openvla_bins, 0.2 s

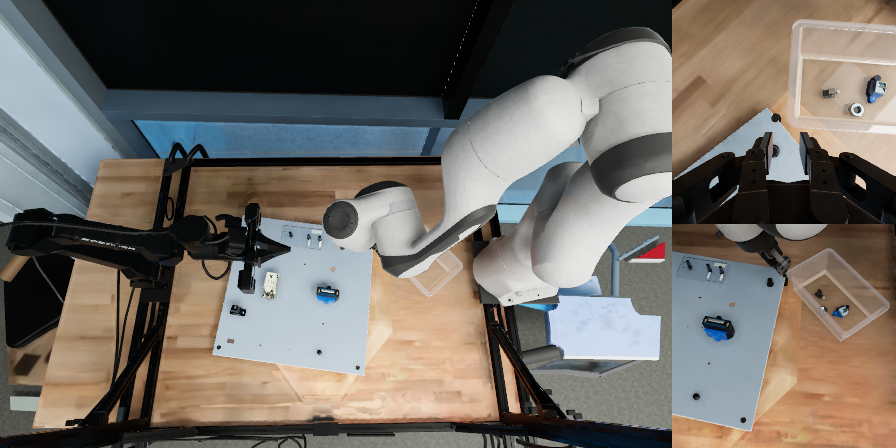R 89 39 1029, 25 14 96, 69 66 -28, 26. Camera 1072, 1 -39 -92

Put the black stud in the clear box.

122 129 130 129 128 130 78
